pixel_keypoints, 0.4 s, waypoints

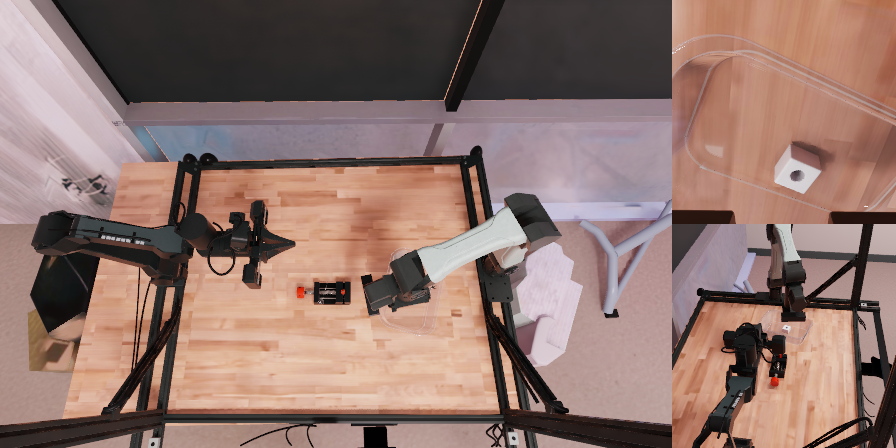R 218 173 978, 13 35 93, -18 -91 37, 8. Camera 1067, 0 -39 -92

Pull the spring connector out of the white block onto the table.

R614649450583661451583649448
